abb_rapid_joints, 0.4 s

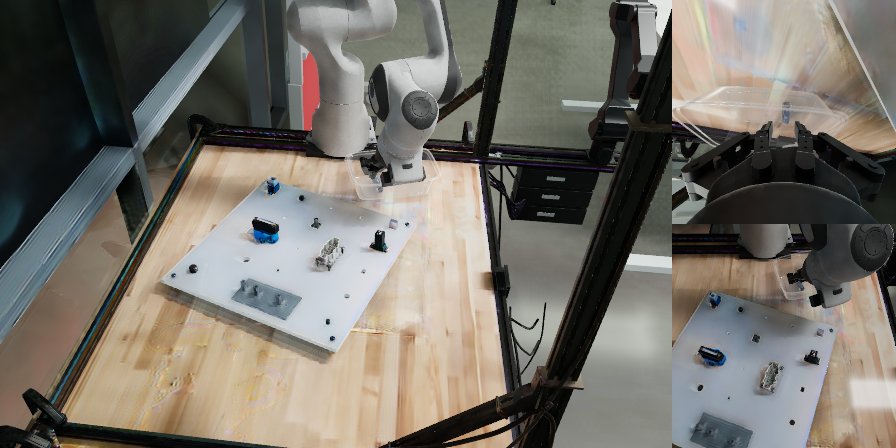R joints 23 4 6 -159 5 127 -42, 182 118 56, -55 -20 -81, 35 -94 0, 36. Camera 1344 152 843, -77 -9 -63, -12 99 0
MoveAbsJ [22.6,3.9,5.9,-159.4,5.5,127.5,-41.8], vmax, fine, tool0;
g_MoveTo 35.8;

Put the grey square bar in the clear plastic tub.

MoveAbsJ [21.4,-10.0,5.2,-159.6,6.0,121.9,-40.6], vmax, fine, tool0;
g_MoveTo 36.0;
